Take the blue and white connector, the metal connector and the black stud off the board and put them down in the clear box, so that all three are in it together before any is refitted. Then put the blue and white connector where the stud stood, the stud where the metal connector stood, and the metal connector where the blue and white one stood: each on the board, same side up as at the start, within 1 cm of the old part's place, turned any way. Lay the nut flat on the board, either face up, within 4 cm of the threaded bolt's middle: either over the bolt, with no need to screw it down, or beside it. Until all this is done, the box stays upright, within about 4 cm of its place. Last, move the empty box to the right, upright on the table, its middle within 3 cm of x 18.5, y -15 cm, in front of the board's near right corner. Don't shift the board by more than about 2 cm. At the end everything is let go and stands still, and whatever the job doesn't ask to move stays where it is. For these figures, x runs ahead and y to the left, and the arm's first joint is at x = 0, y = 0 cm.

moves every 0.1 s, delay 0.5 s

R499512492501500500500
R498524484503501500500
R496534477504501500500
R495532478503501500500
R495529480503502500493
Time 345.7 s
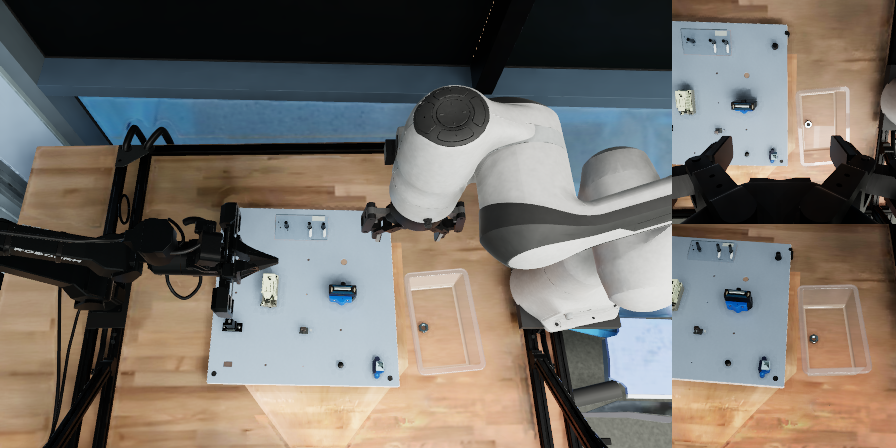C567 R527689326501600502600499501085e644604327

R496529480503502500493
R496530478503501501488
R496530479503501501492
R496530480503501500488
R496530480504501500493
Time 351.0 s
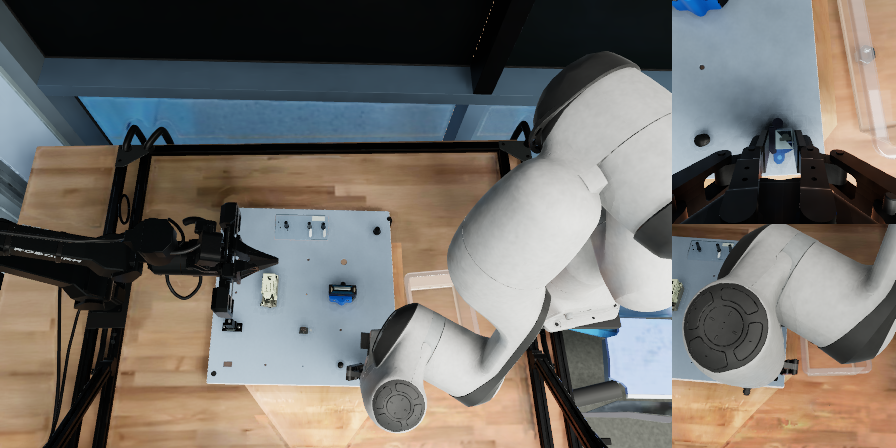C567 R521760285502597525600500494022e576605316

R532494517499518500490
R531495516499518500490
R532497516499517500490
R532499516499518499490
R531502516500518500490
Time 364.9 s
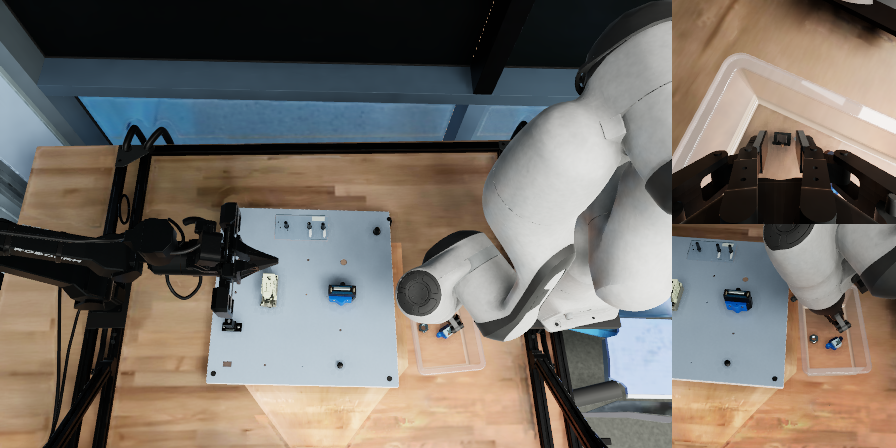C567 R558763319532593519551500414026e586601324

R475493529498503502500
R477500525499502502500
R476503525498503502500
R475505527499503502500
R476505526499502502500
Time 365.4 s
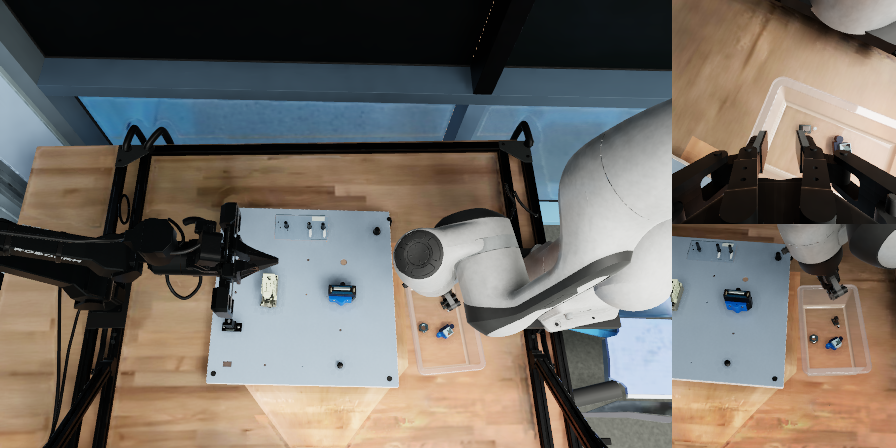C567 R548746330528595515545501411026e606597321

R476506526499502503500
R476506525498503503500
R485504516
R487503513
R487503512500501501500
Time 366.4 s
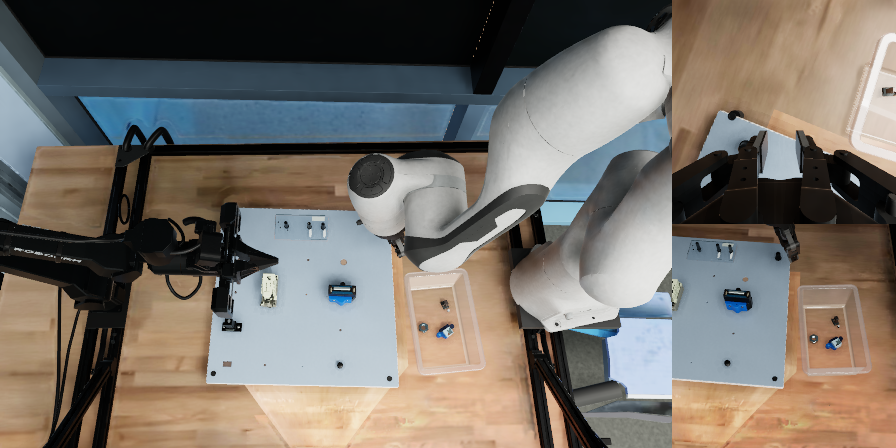C567 R529748351522597510538501408026e591599331

R493503508
R494502506499501500500
R495502505
R495502506
R495502505499501501500
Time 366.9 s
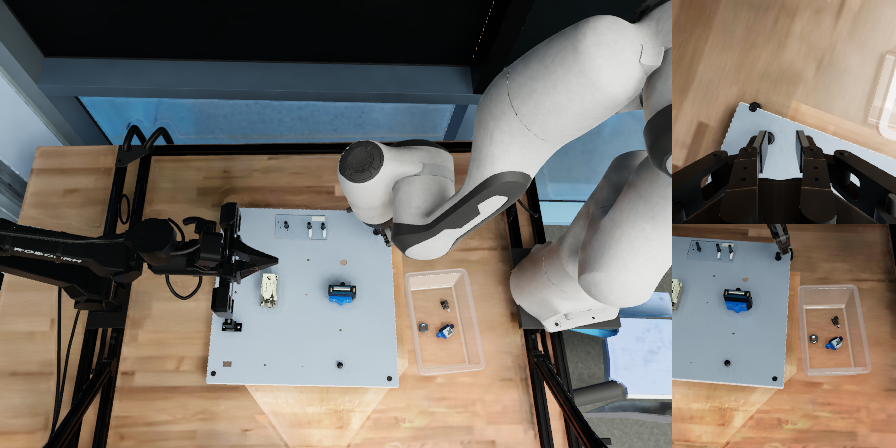C567 R525750356520598509536501407026e588600334

R497501503
hold
hold
hold
hold
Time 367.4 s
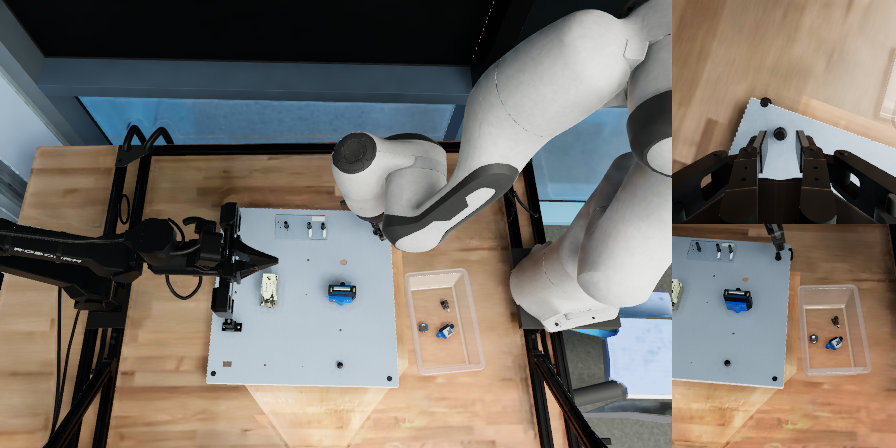C567 R522750358520598508535500406026e585601335

hold
hold
hold
hold
R500509500
R500515499
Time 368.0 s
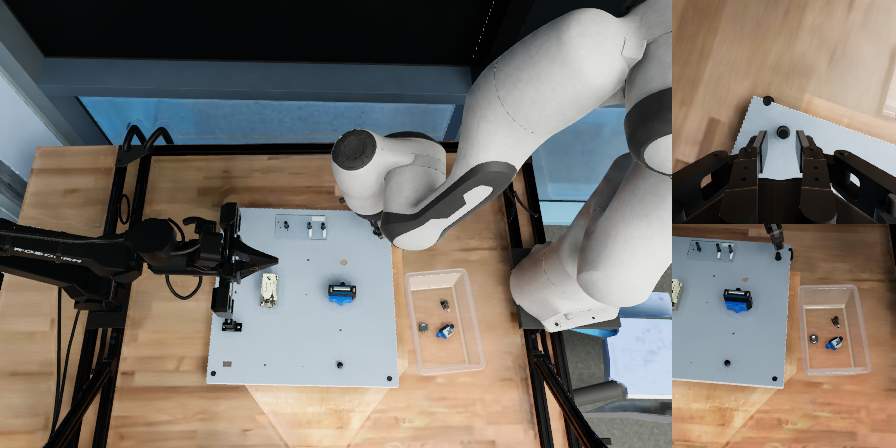C567 R522750358519598507535500406026e584601336

R500518500
R500513501
R500507502
R500506501
R500507501
R499507501
R499508501
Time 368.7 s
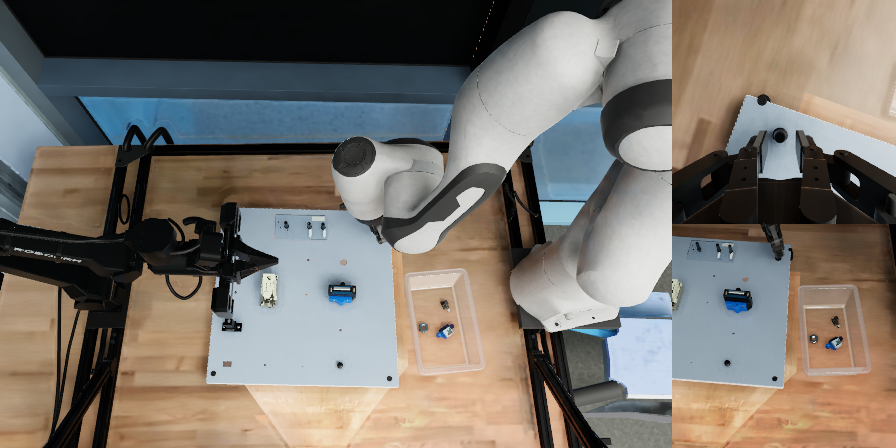C567 R522757358519598506535499406026e580603338

R499507501
R500504500501500499474
R500501500501500500474
R499499501501500500478
R500499501501500500485
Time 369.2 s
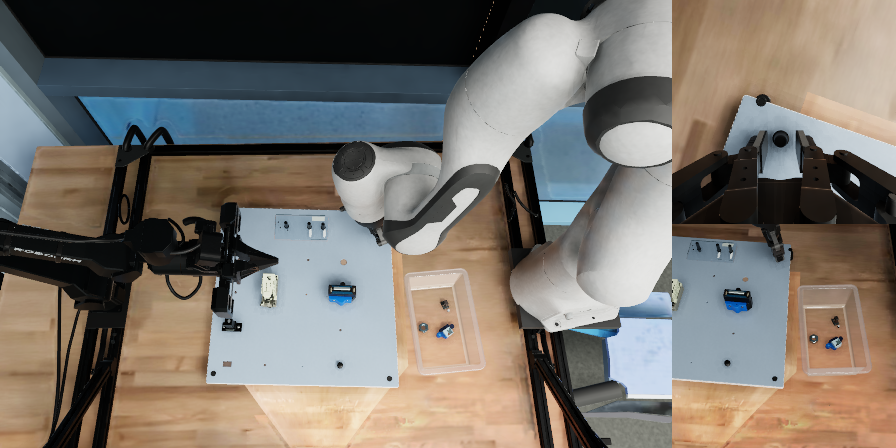C567 R522760358519598506535499406026e577604340

R500499501501500500485
R500499501501500500485
hold
hold
hold
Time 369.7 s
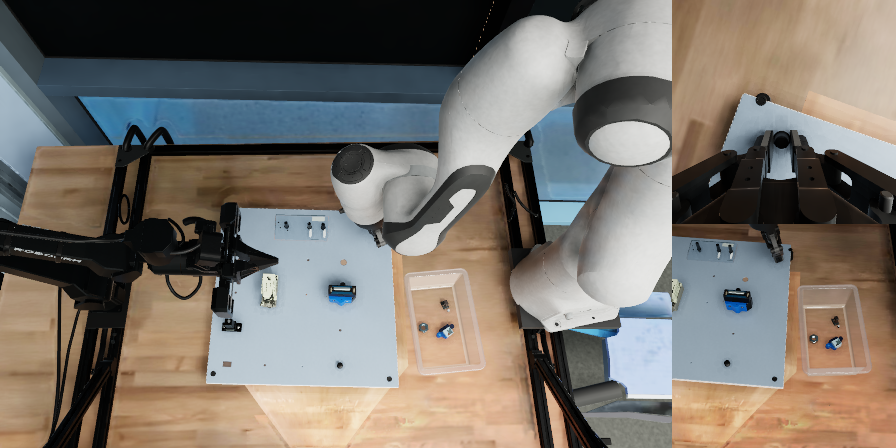C567 R522761358520598507535500406015e576605340

R500491501
R500483501
R508476489
R517478474
R523487466
R520491469
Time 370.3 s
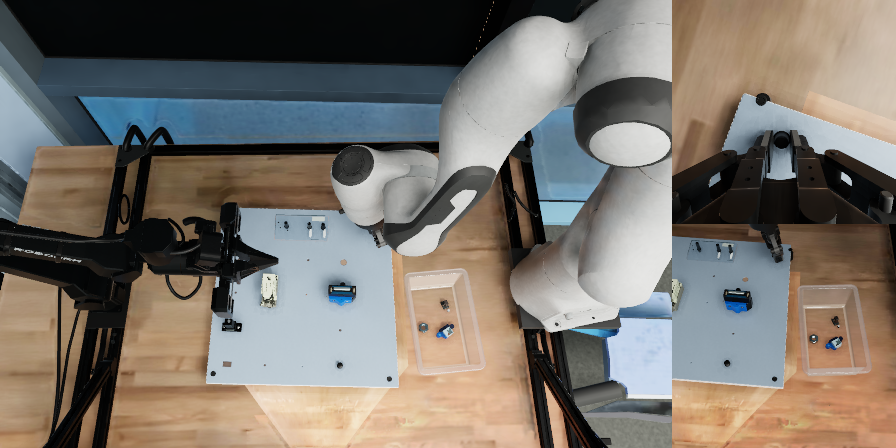C567 R522760358519598508535500406015e578604339

R519494472
R519494471
R520493470
R520493471
R520495471
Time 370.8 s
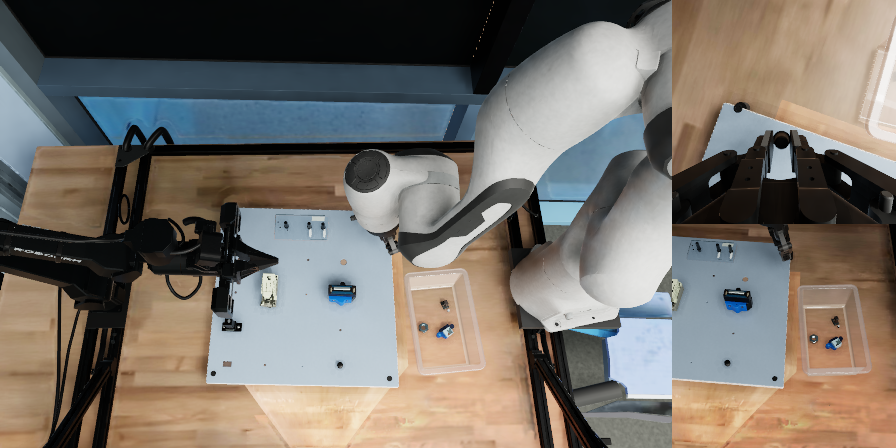C567 R529751349519598508535501406015e590599331

R520496471
R520501470
R520505470
R519513472
R517518475
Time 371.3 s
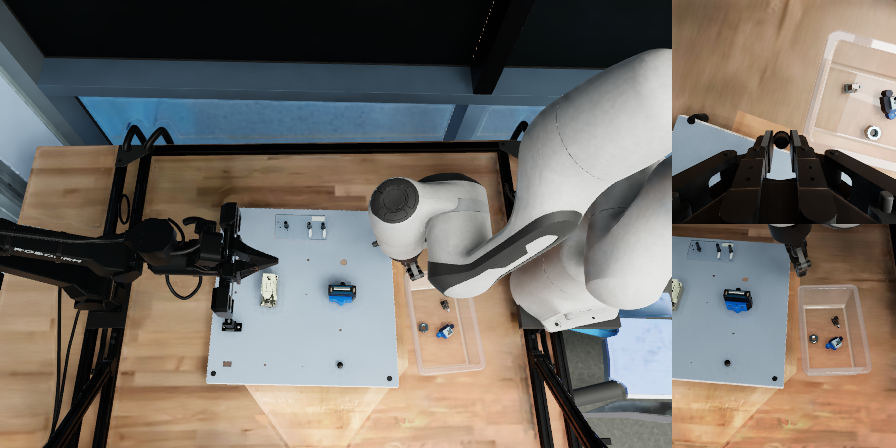C567 R539747333519598508535501406015e602597324

R513526481
R509528486
R504522492
R501517497
R500515498
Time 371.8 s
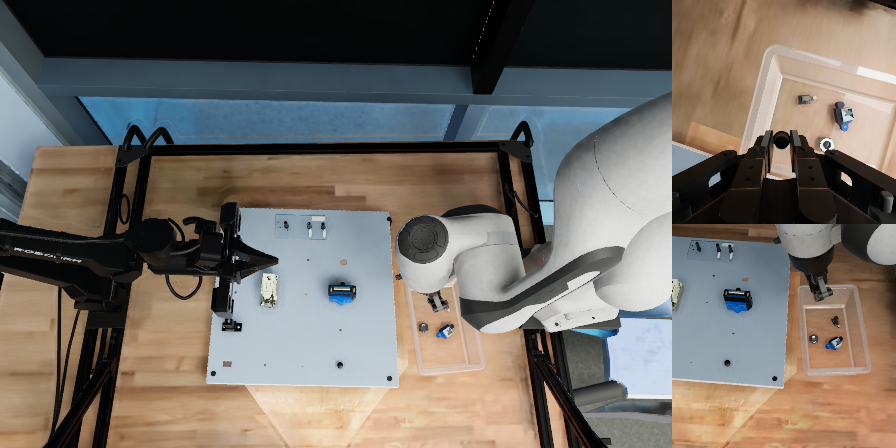C567 R548751321519598508535501406015e605597321

R501516498
R501514498
R500510499
R500507499
R501507499
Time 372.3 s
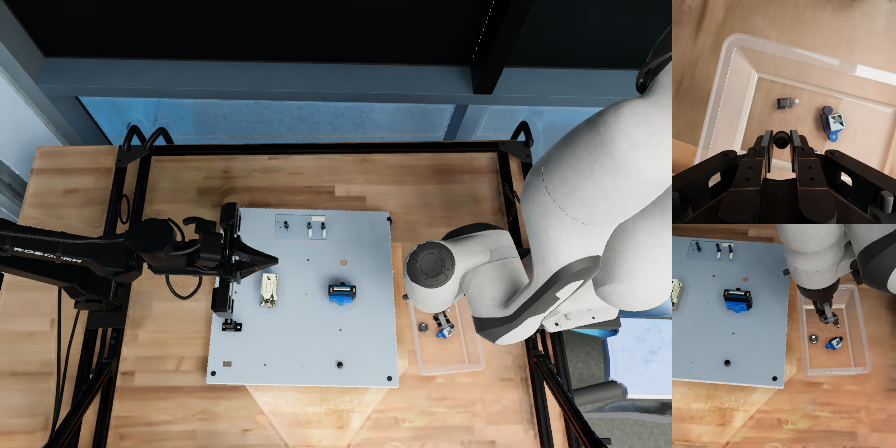C567 R550761317519598508535501406015e591599323

R500507499
R501509498
R500509498
R500505499
R500502499
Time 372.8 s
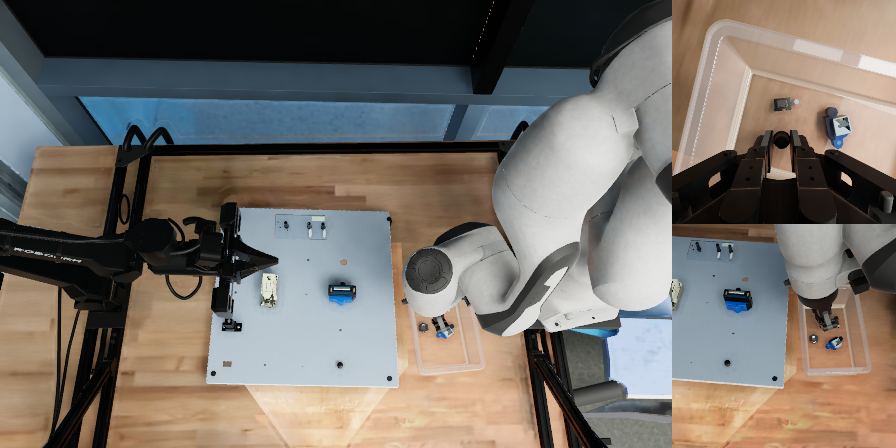C567 R550766317519598508535501406015e581602326

R500501499499500500515
R500501499499500500515
R501501499499500500515
R502501499500500499507
R501501499
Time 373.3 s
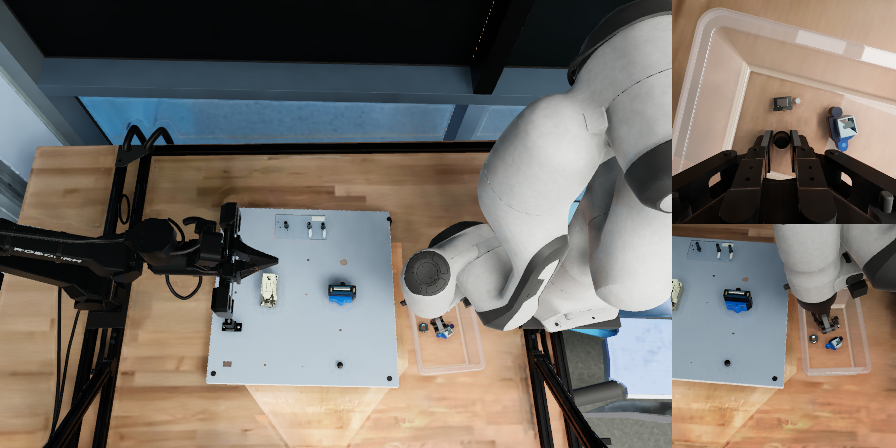C567 R550768317519598508535501406015e578603327

hold
hold
hold
hold
hold
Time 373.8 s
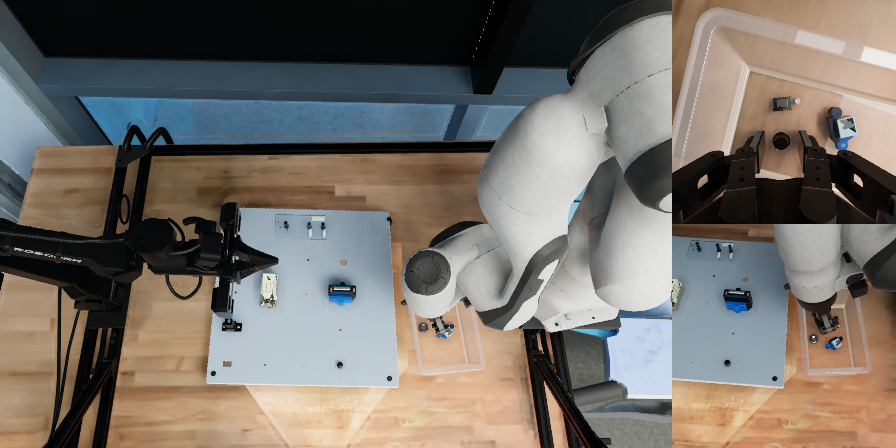C567 R551768316520598507535500406030e578603327

hold
R500489500
R500478500
R506473492501496500500
R513478483501491499500
R514490478501492498507
R509495485501495498507
R506498491501496498500
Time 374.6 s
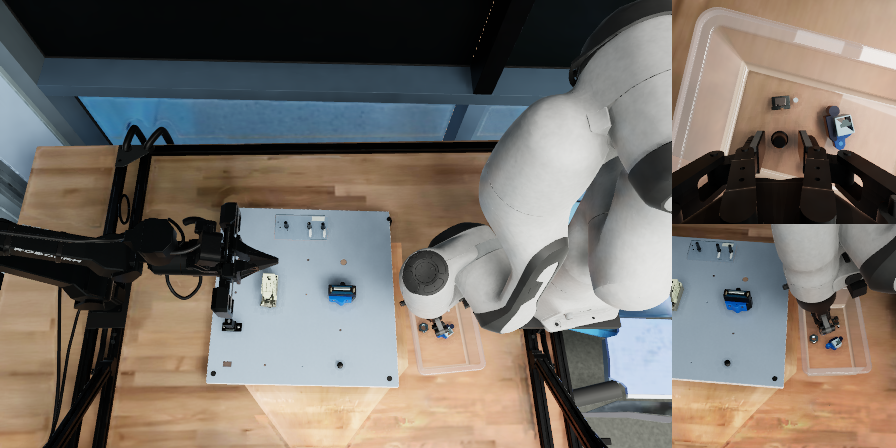C567 R550765316520598507535500406030e582602326

R504499494
R503498494500498500500
R503498495500498500500
R505498494501497500500
R505498494
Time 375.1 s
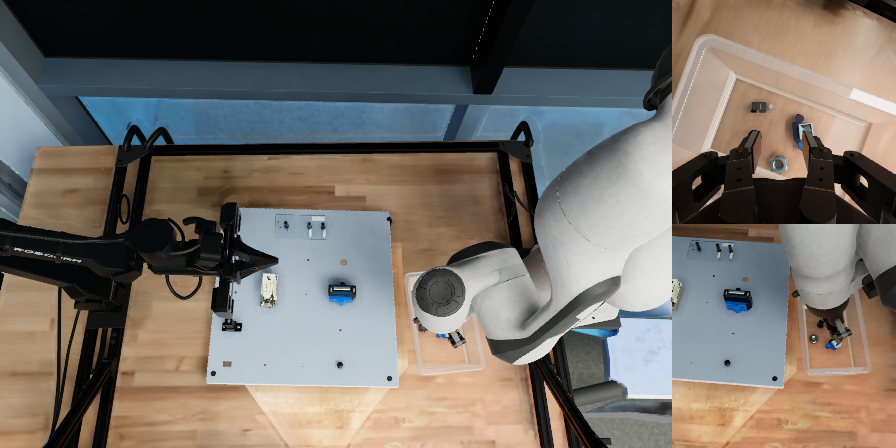C567 R555759309522597511546500411037e596598319

R504498495501498500500
R503498496
R502499497
hold
hold
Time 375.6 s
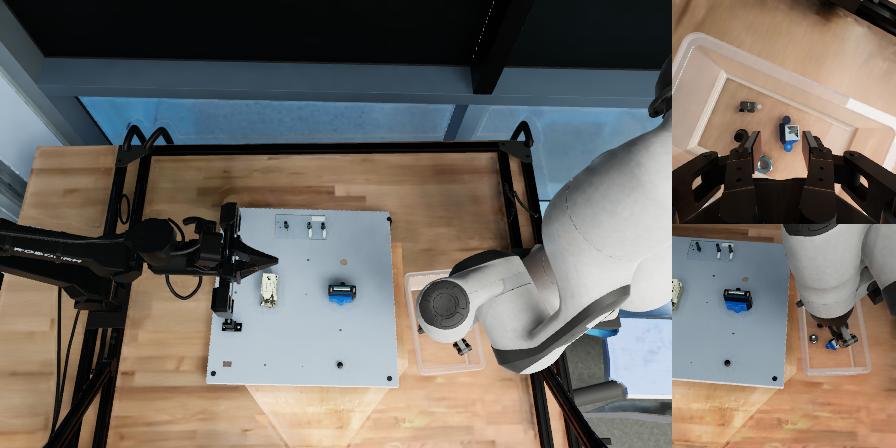C567 R557758305522597513550500413037e597598318

hold
R500508501500499500500
R500515501
R500519500
R498515500
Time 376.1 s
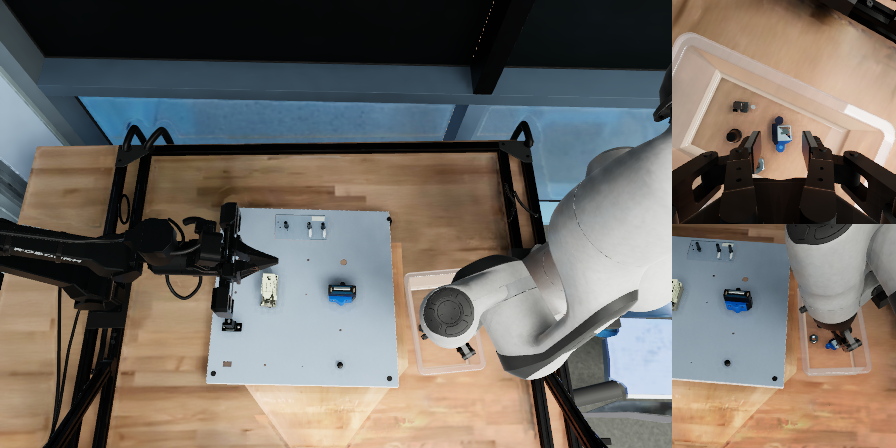C567 R557758304522597513551500414037e595599318

R498508501
R499506501
R500507500
R499508499
R499509499
R499508500
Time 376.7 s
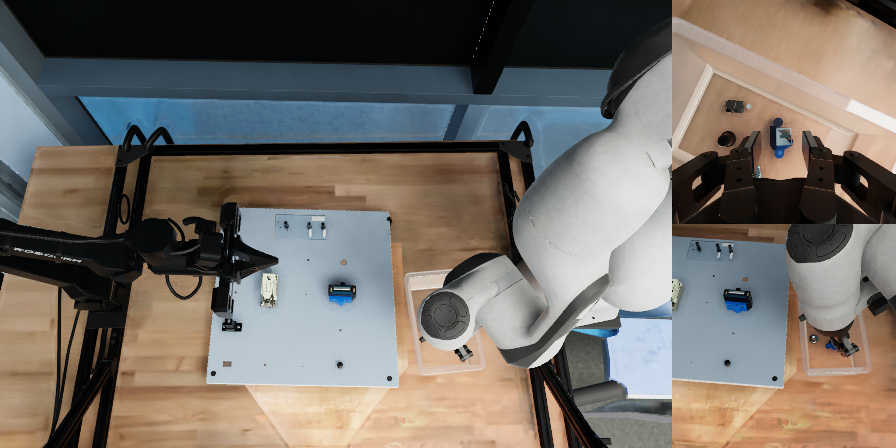C567 R558765304522597513551500414037e585601320

R500505500
hold
R499500500500500500463
R499500500500500500463
R500500500500500500467
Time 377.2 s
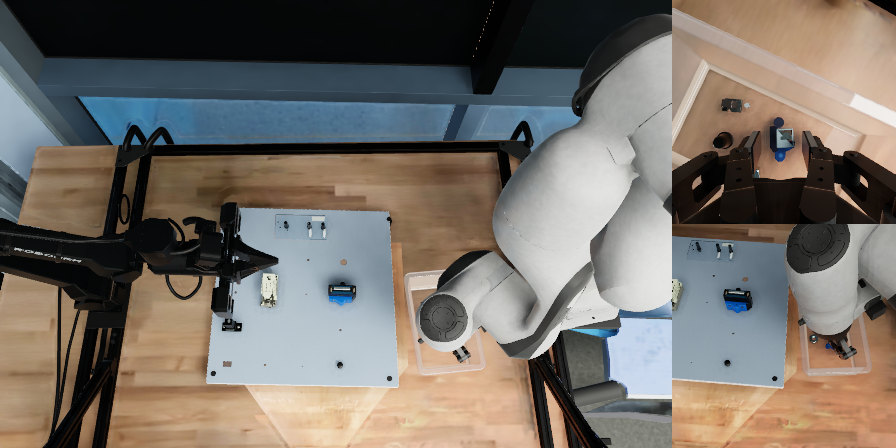C567 R557768305522597513551500414037e579602322

R500500500500500500476
R500500500500500500478
R500500500500500500478
R501492500500500500478
R500483500
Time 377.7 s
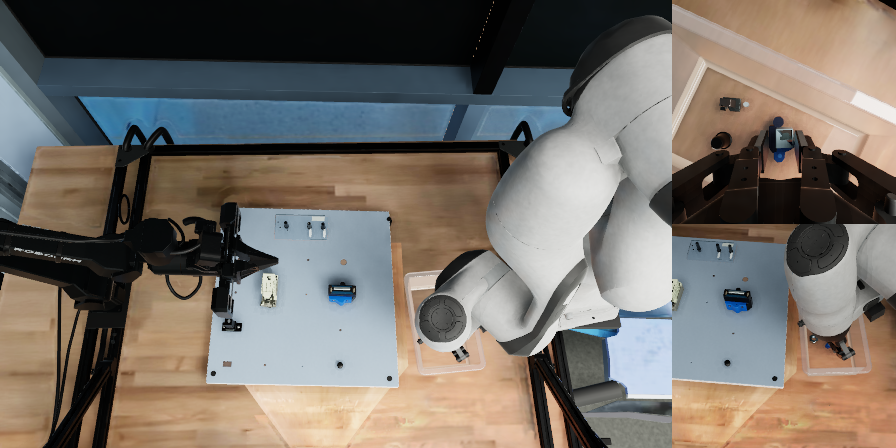C567 R557768304522597513551500414022e579603322

R497467506
R494458511500502500490
R487461521
R482470528500502500490
R480486533500503499490
R480492532500503499490
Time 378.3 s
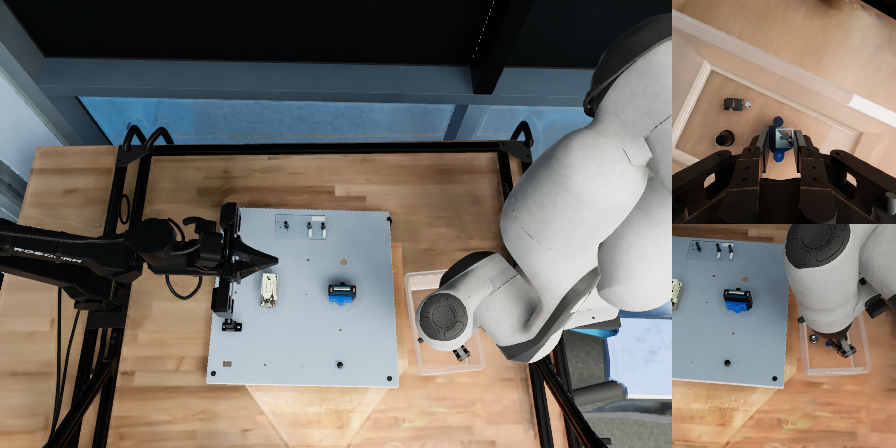C567 R557762305522597514551500414022e588600320

R480496528
R481498528500502500490
R481501529
R480502530500502500490
R480504529500502500490
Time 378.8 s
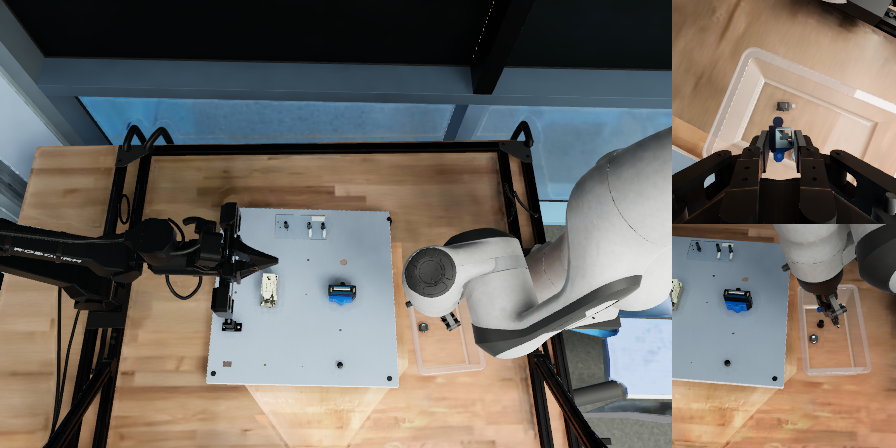C567 R547749320523597512546500411022e607597318

R479504529500502500490
R480504530500502500490
R480504529500502500490
R480504528500502499490
R480505529500502499490
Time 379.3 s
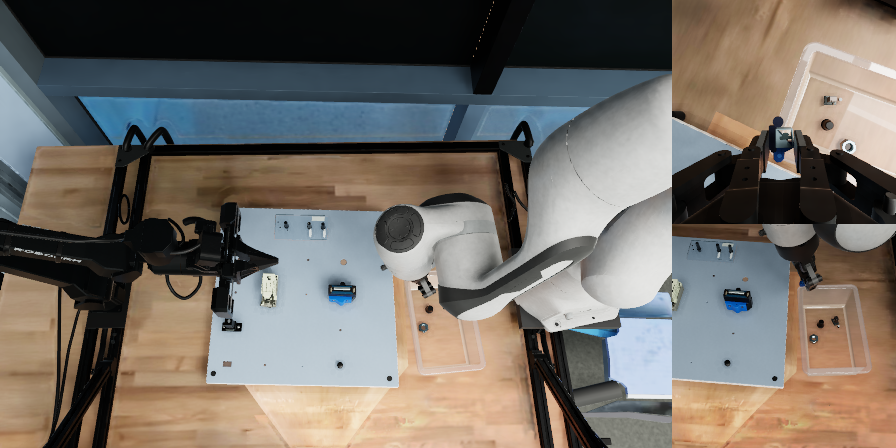C567 R539749333523597511543500410022e599597323

R480506529
R483507526500502500490
R489506516
R492509511
R494511508
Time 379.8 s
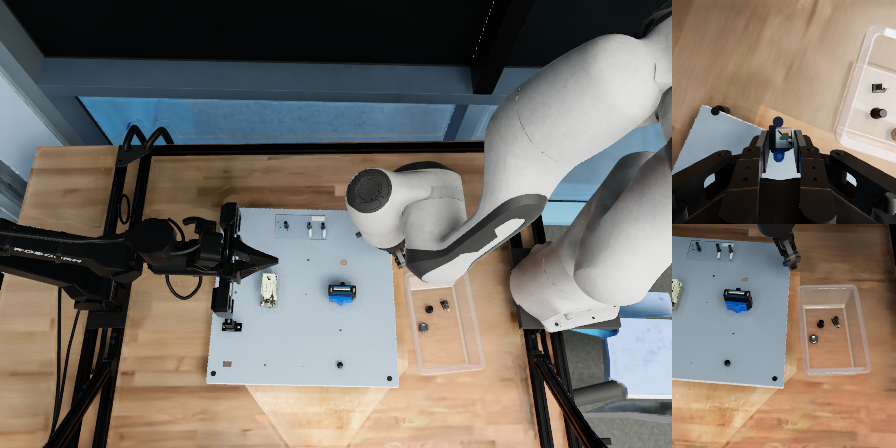C567 R529751347524597510539500408022e589599331

R494513509501501500490
R495510508
R495506506
R497504504
R498506502
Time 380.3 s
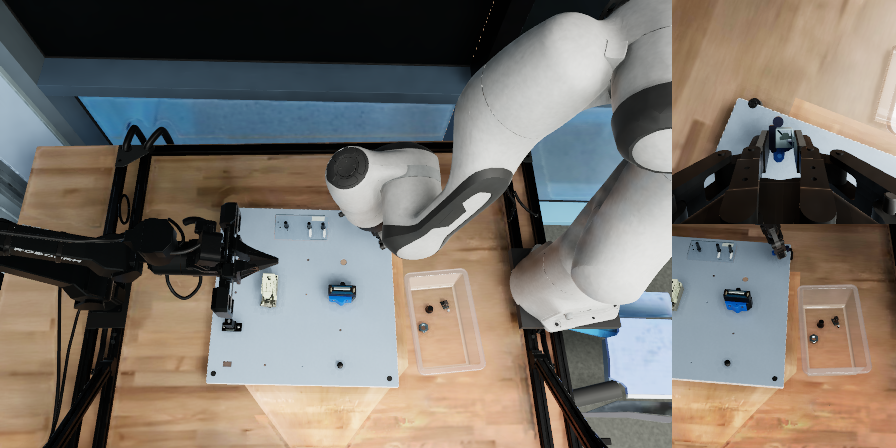C567 R523756356524597509537500407022e581603338

R499507501
R499508500
R499507501
R499504501
R499502501
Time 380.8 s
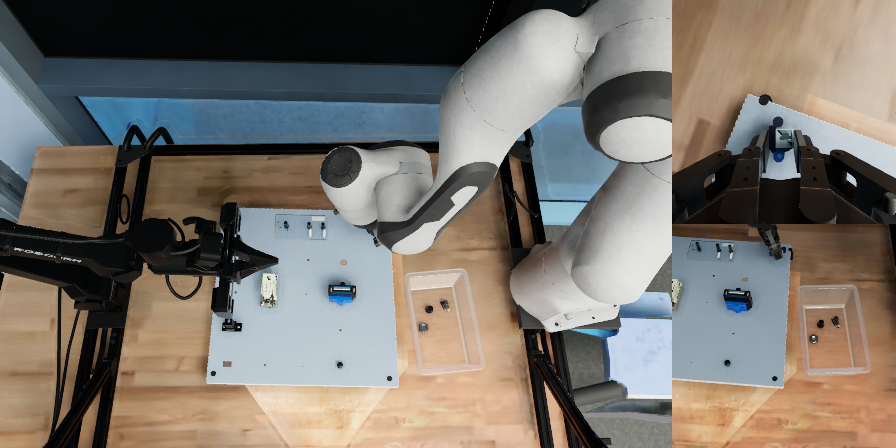C567 R522759358525596510536500407022e576605341

R499501500500501501515
R499501500500500501515
R499501500500500500515
R500500501500500500508
R500500501
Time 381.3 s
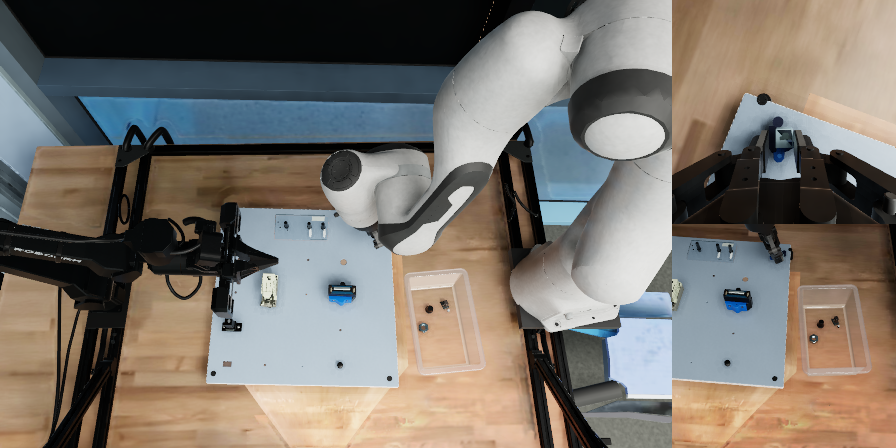C567 R522761358524596510536500407022e575606343

R500500500
hold
hold
R500489500
R500478500
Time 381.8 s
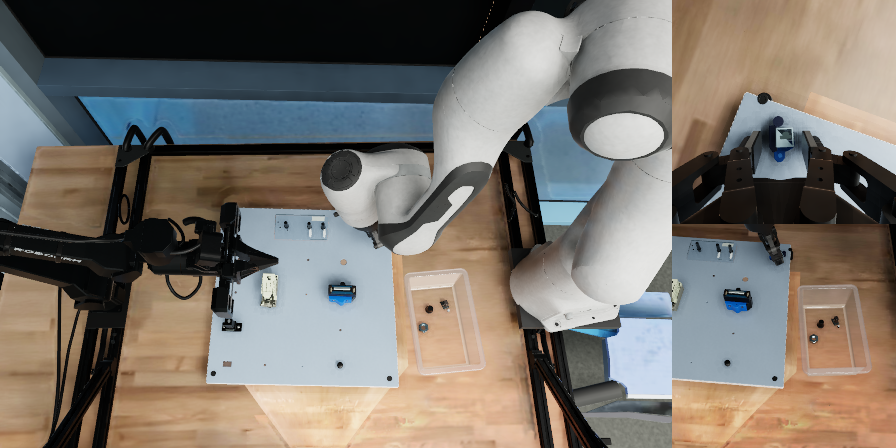C567 R522761358524597510536500407037e576605342

R507465490
R514461481
R520473472499500501500
R521485471
R522498471
R520499471
R519500471499501501500
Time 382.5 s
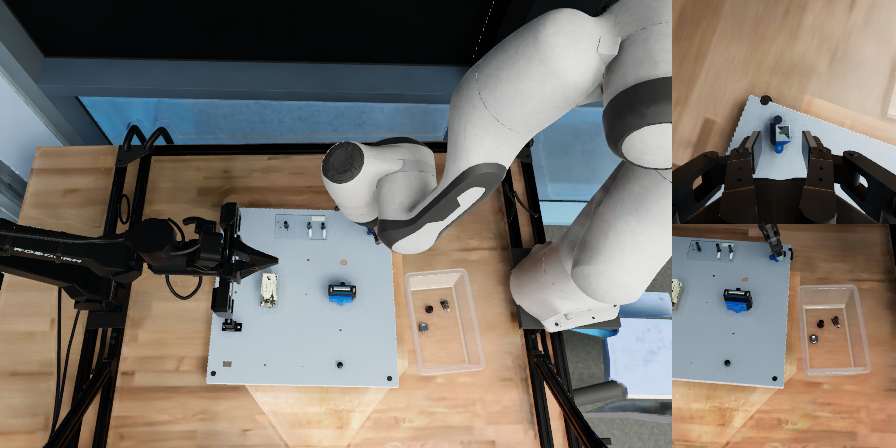C567 R524750355524597510536501407037e584602336

R520501471
R520503471499500502495
R520503471500500502495
R520504470
R520504471
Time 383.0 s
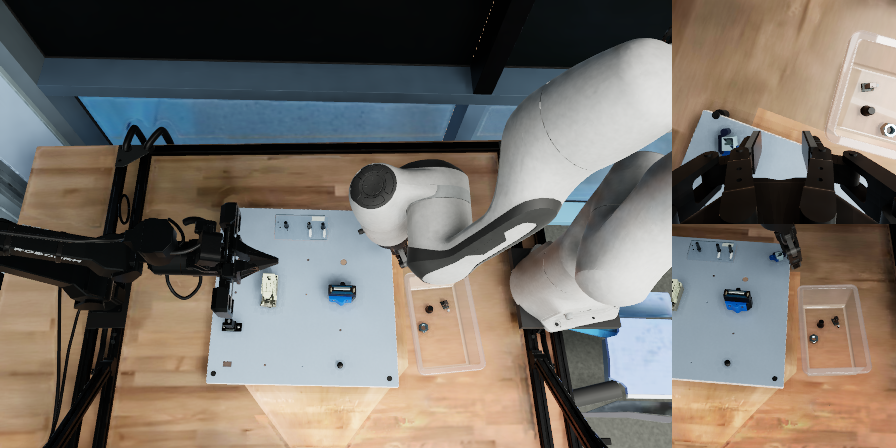C567 R535746339523597509536500407037e598597325

R511502483
R509505487
R509509488499501501500
R512511483
R508506489
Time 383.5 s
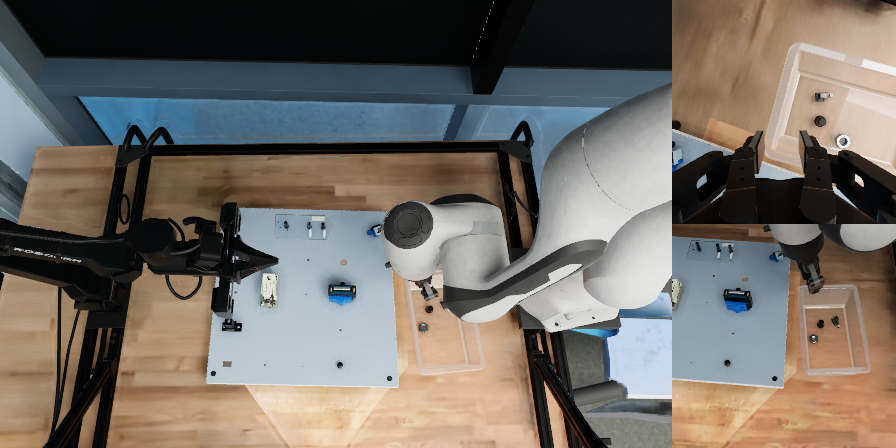C567 R545748324521597509536500407031e605597320

R503506495
R501509497
R502511496
R501509498
R500507499
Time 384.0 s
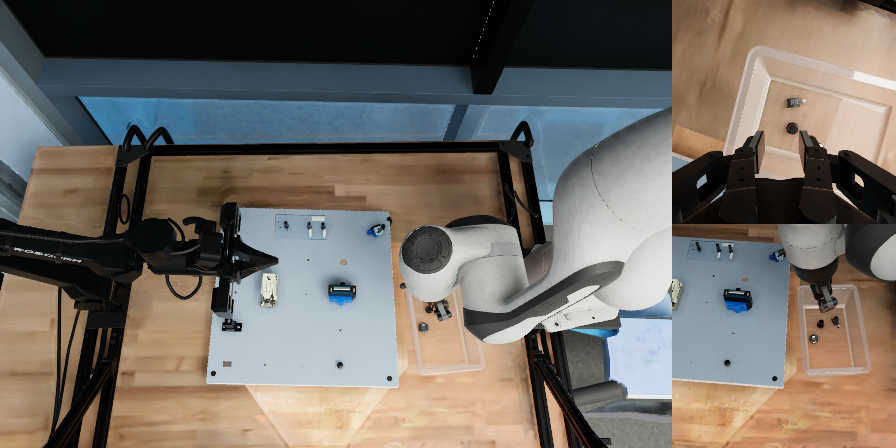C567 R549751319520598508535500406031e604597319

R501507498
R502508498
R501506498
R500503500
hold
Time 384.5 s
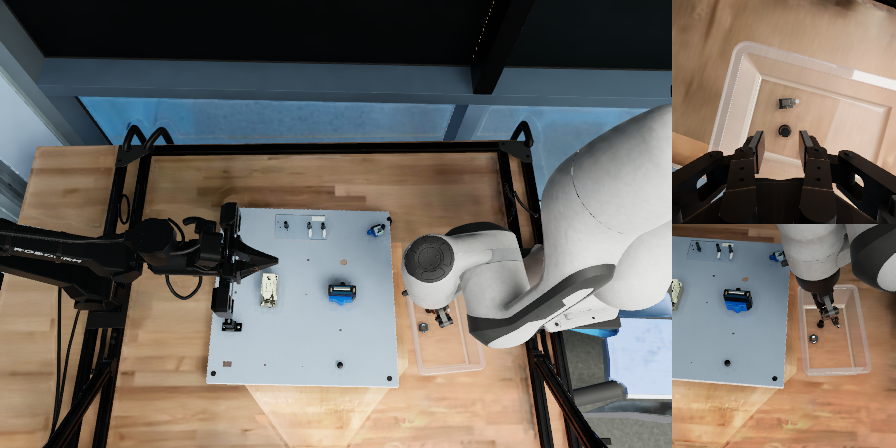C567 R550755317520598508535500406031e600597320

hold
hold
R500508500
R500515500
R500519500
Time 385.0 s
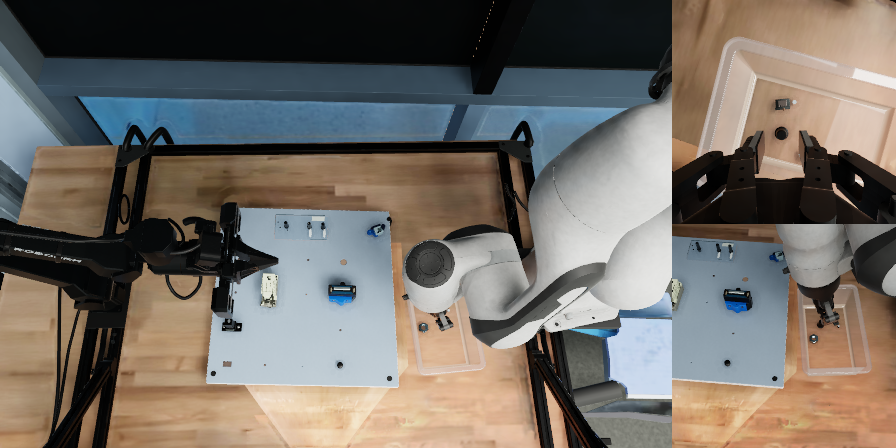C567 R550758316520598507535500406031e594598322

R498515500
R498508501
R499507500
R500507500
R500508499
R500508499
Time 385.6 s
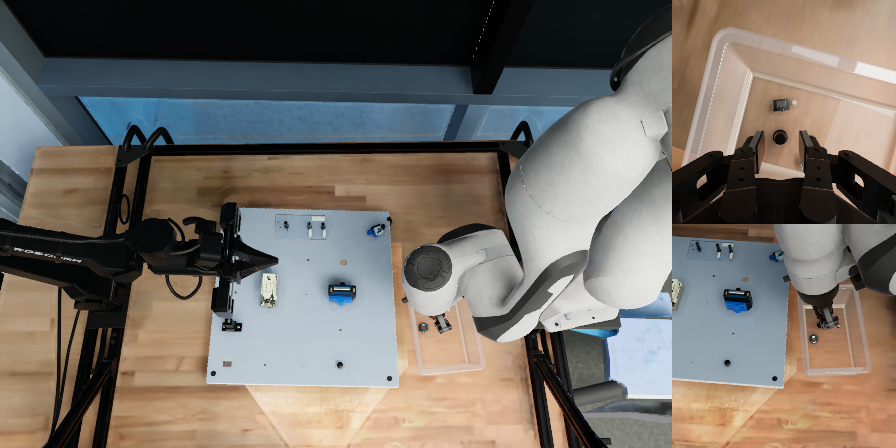C567 R550764317520598507535500406031e585600325

R499507500
R499505500500500501468
R499503500500500501468
R500501499500500500472
R501500500500500500481
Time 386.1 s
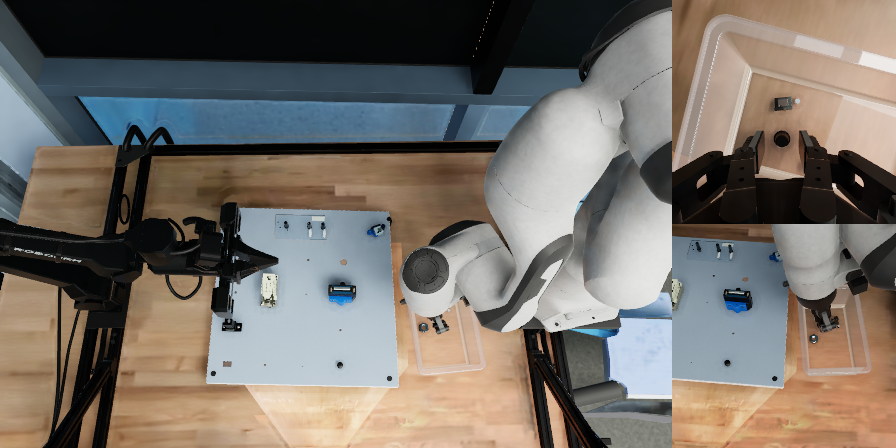C567 R550767317520598508535500406031e580602328

R501500500500500500485
R501500500500500500485
R501492500500500500485
R501483500
R498466500500498500490
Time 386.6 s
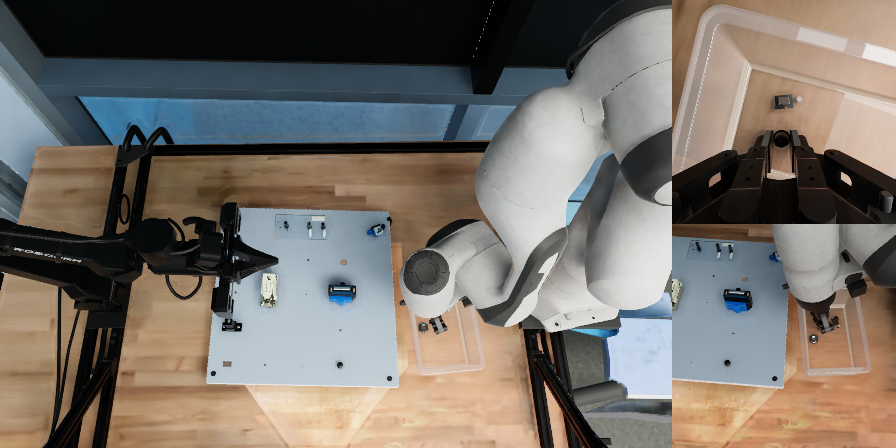C567 R550768317519598508535500406015e579603329

R495456499500497500490
R486453495500496500490e572491469
R479455493500495500490
R473472494500495499490
R470484496498496498490
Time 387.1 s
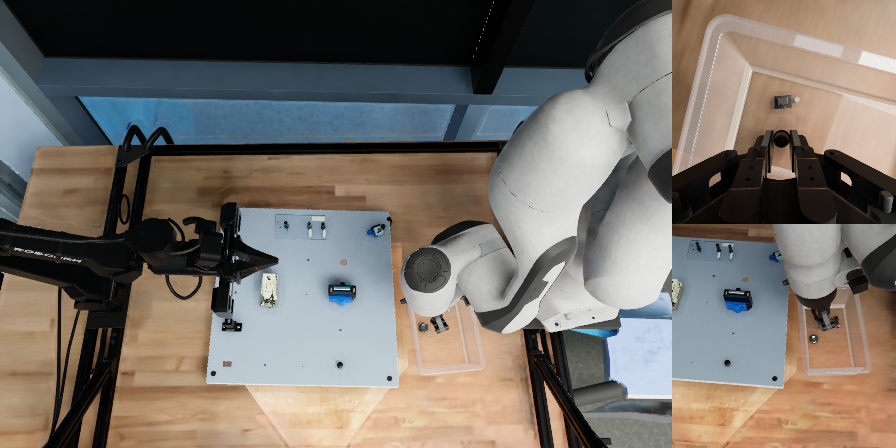C567 R549760317519598508536501407015e590600324

R468493495499496499490
R467496493500496499490
R466500493501496500490
R466503493501496500490
R466507494500496500490
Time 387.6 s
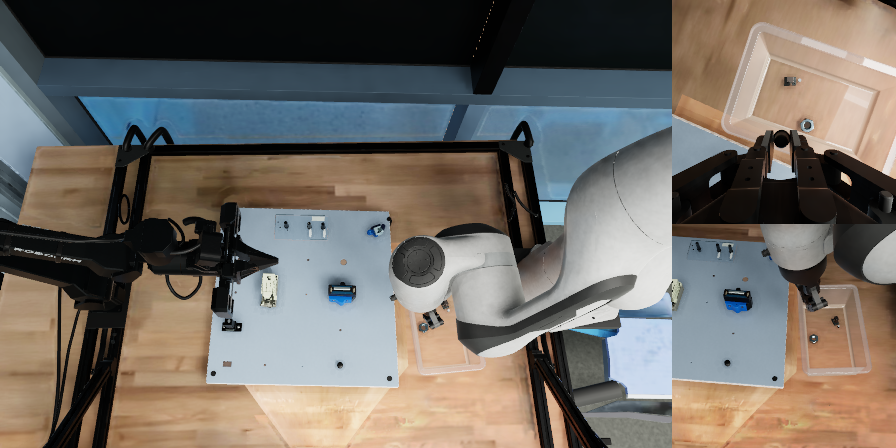C567 R537744314518598509544500410015e606597317

R466508494500496500490
R466509493500496500490
R466509494501496500490
R466509494501496499490
R466509494501496499490
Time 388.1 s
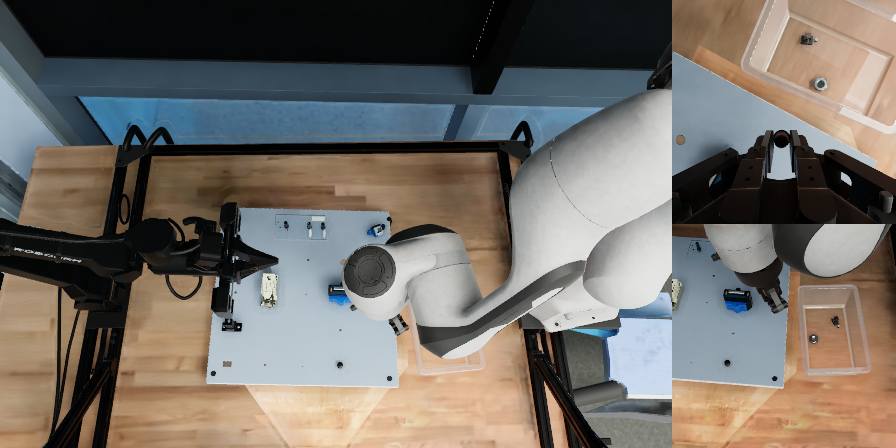C567 R522744310517598510551500414015e592599322

R466509493500496500490
R466509494501496500490
R467509494501496500490
R470508494501496499490
R480506496
